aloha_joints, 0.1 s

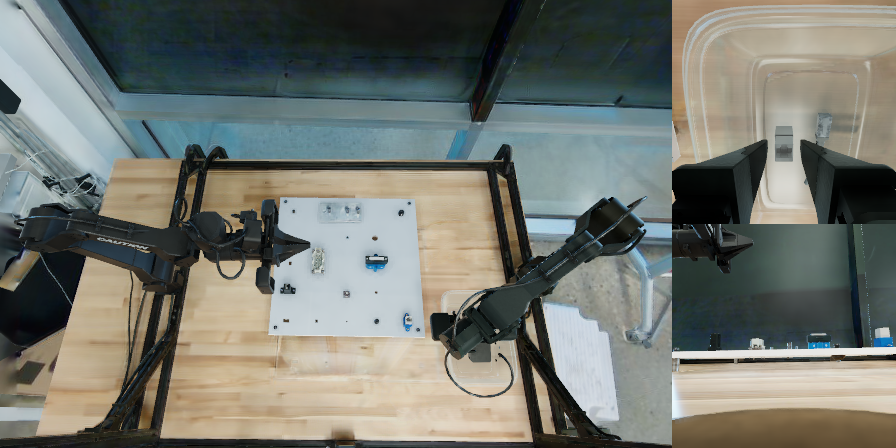R joints 36 82 41 -48 0 -55, 170 120 30, 0 0 -100, -100 -2 0, 29. Camera 474 304 1031, 1 -43 -91, -100 -1 0
[0.627, 1.437, 0.712, -0.841, 0.007, -0.962, 0.36]

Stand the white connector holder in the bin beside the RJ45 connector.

[0.626, 1.408, 0.755, -0.915, 0.007, -0.961, 0.37]
